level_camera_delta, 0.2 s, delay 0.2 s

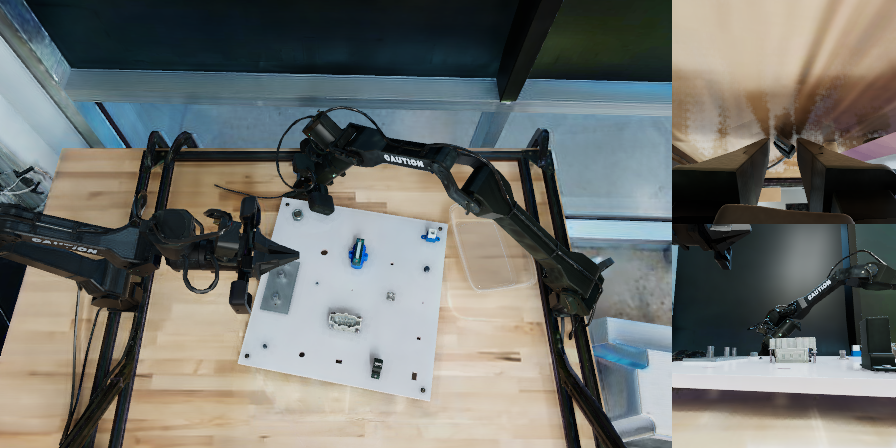R -104 1009 572, -68 73 -12, 15 -3 -99, 21. Camera 1020, -1 90 43, 100 1 0

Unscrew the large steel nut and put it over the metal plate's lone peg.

R527457502501531508520
